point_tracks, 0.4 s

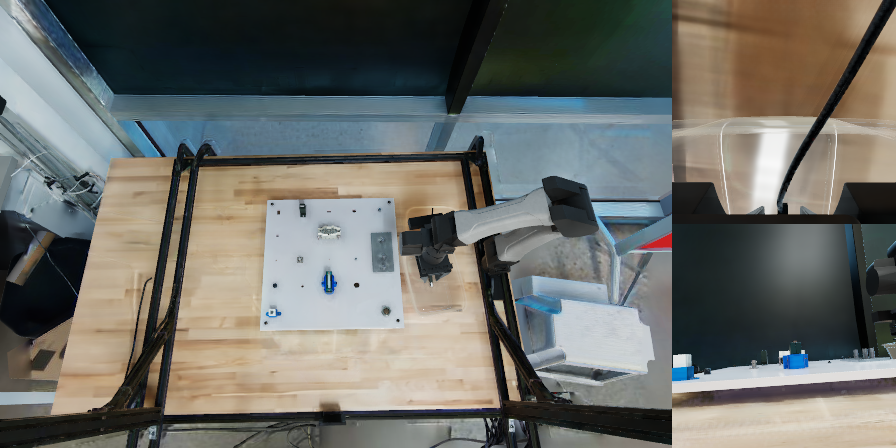R 263 153 1078, 4 39 92, 99 -16 3, 31. Camera 1078, -1 -39 -92
0: (439.7, 266.7, 0.968)
1: (421.8, 280.6, 1.077)
2: (439.8, 277.6, 1.079)

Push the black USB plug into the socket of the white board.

0: (439.8, 266.9, 0.968)
1: (427.3, 279.1, 1.079)
2: (434.3, 277.8, 1.079)
